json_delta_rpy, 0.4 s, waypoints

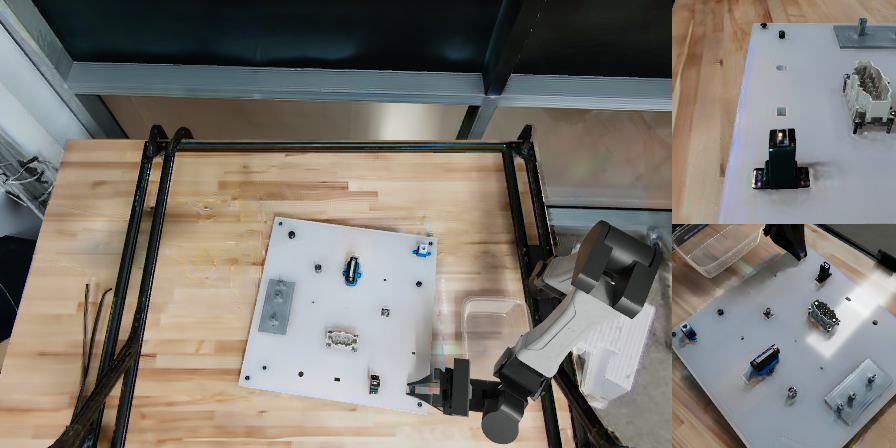R 305 226 44, 93 -13 -34, -14 -99 0, 13. Camera 460 315 1040, 0 -41 -91, -100 -1 0

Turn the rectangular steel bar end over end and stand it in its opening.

{"arm": {"position": {"x": -0.9, "y": -0.6, "z": 40.5}, "rotation": {"roll": 0.6, "pitch": -1.7, "yaw": 2.4}, "grip": 0.00}}
